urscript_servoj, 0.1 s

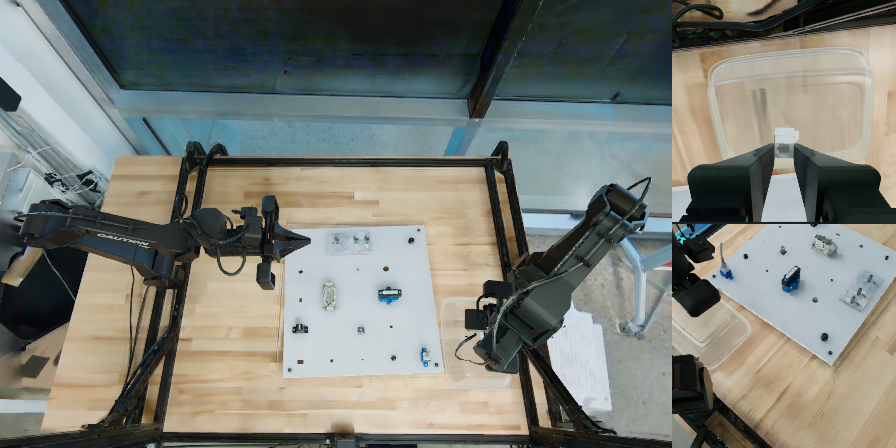R joints 47 75 54 -70 1 53, 135 144 113, 0 -2 -100, 11 99 -2, 16. Camera 475 294 1025, 1 -41 -91, -100 -1 0
servoj([0.8235, 1.3011, 0.9431, -1.2233, 0.0116, 0.9317])
rq_move(203)

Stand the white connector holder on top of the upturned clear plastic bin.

servoj([0.8623, 1.3369, 0.9338, -1.1782, 0.0044, 0.9644])
rq_move(255)
